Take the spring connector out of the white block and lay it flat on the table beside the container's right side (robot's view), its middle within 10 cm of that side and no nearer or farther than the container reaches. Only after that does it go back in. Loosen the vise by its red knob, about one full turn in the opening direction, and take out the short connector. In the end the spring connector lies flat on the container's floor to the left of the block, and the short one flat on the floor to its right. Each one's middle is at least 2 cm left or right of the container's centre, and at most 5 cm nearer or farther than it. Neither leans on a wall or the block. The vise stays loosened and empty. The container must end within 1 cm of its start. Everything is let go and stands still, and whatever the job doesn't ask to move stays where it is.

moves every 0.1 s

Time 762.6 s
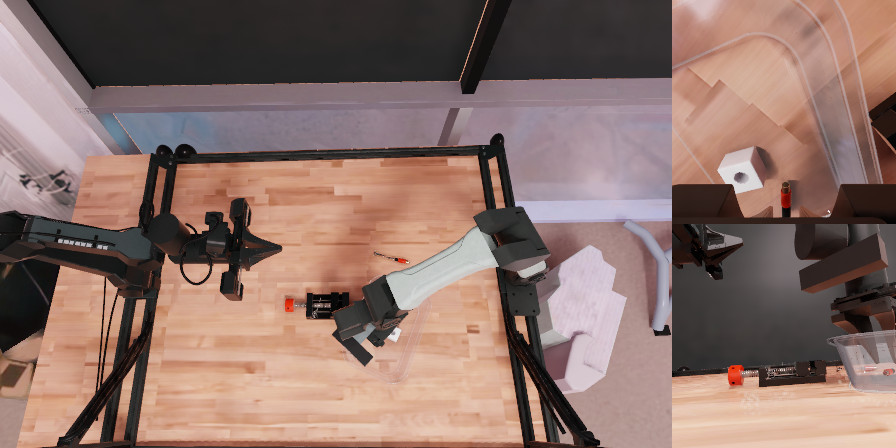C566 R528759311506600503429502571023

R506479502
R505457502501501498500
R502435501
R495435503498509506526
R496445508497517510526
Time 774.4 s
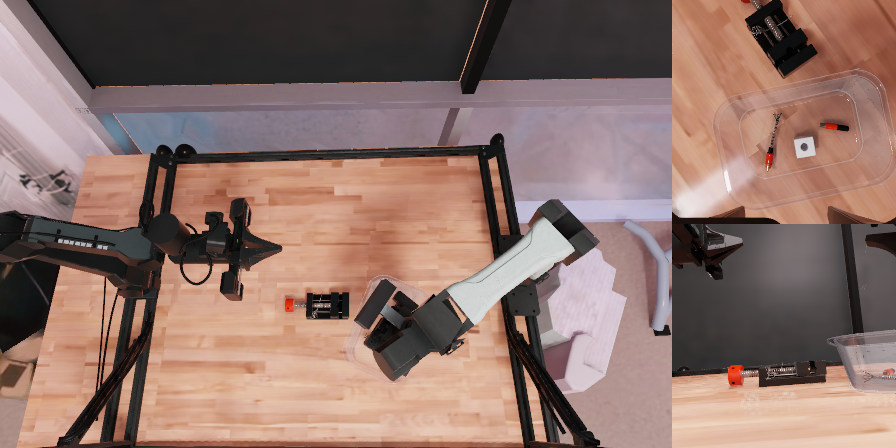C566 R530735286474594519559500581072

R508491502
R507491502
R506493502
R504497503
R502500502
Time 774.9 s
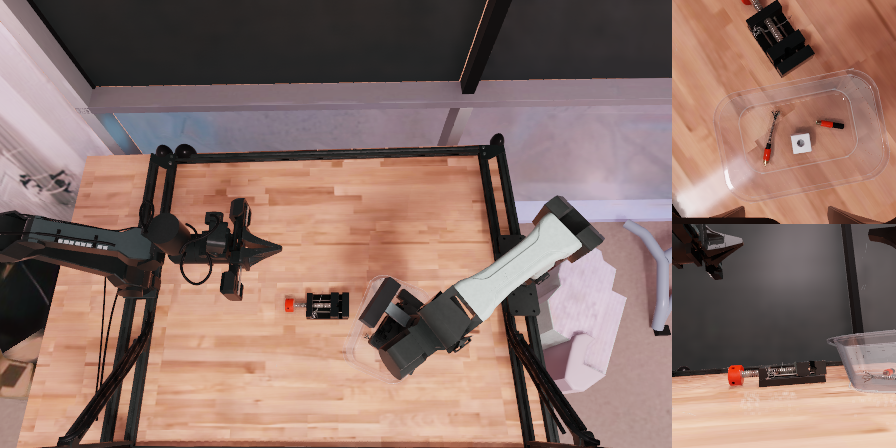C566 R532732286473594519557500582072

hold
hold
hold
hold
hold
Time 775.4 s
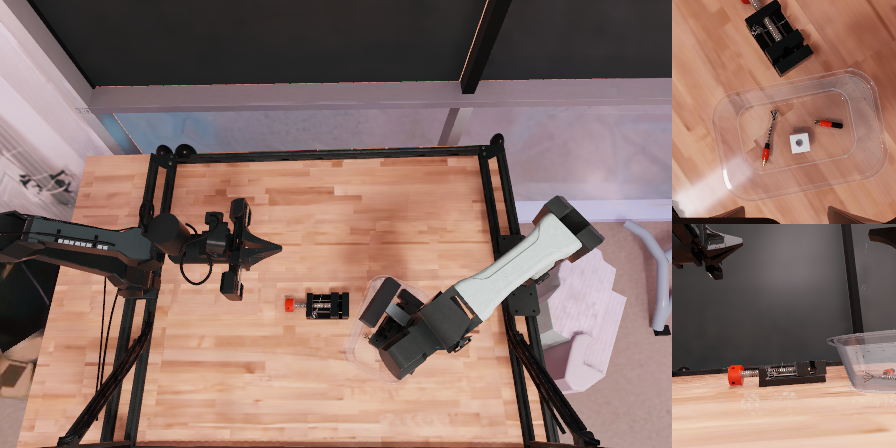C566 R532732286473594519557500582072

hold
hold
hold
hold
hold
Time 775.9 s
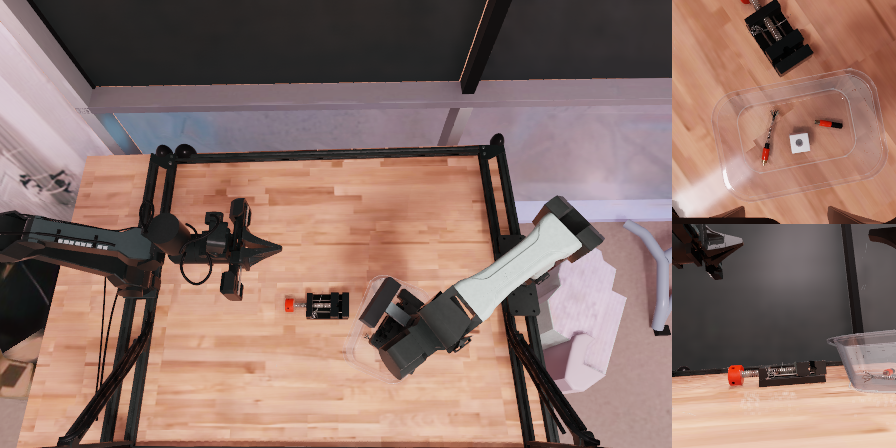C566 R532732286473594519557500582072

hold
hold
hold
hold
hold
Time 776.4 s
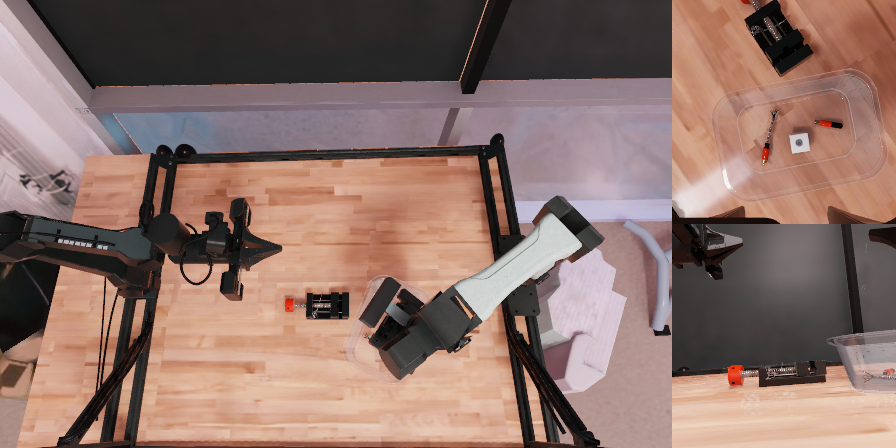C566 R532732286473594519557500582072

done
